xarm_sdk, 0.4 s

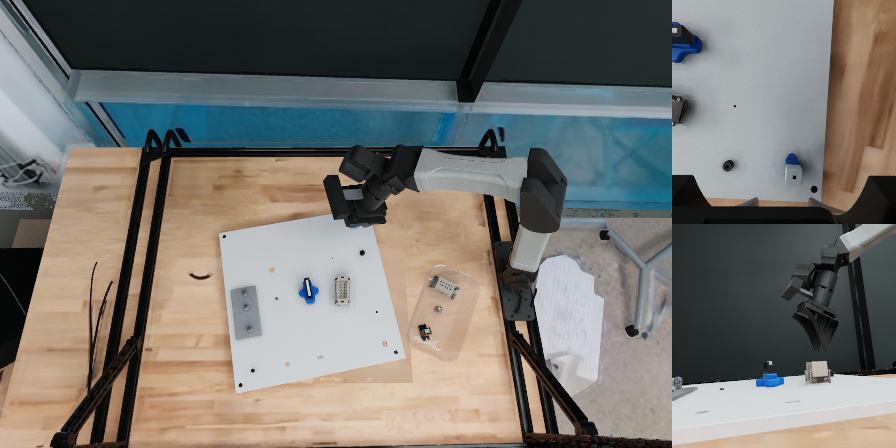R 368 -131 105, 39 6 -92, 26 -96 5, 44. Camera 462 314 1072, -2 -40 -92, -100 1 2
arm.set_servo_cartesian([367.8, -131.3, 104.6, 176.8, -23.0, 16.2])
arm.set_gripper_position(510)

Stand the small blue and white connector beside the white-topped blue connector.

arm.set_servo_cartesian([366.0, -144.4, 110.5, 176.7, -25.7, 10.5])
arm.set_gripper_position(519)
